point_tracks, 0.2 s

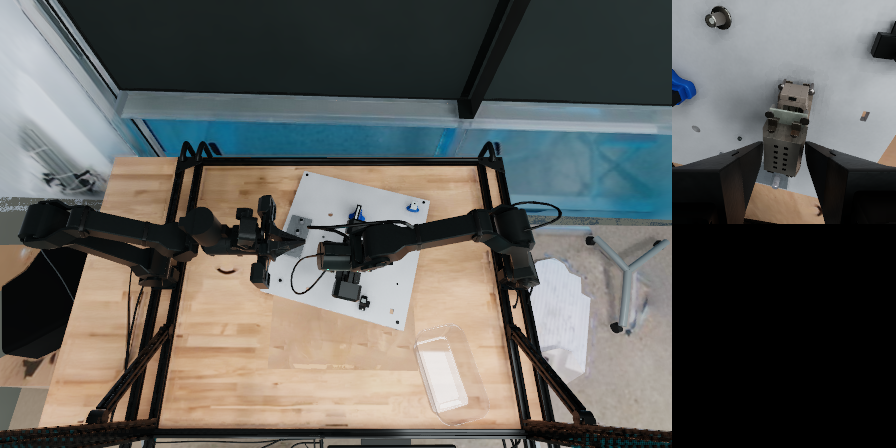R 23 94 969, -25 15 96, -21 96 -20, 34. Camera 1023, 0 -42 -91
0: (360.4, 258.7, 0.855)
1: (347.5, 251.1, 0.975)
2: (343.0, 272.3, 0.964)

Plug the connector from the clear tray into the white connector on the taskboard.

0: (360.7, 259.4, 0.860)
1: (346.2, 258.4, 0.976)
2: (344.6, 266.2, 0.972)
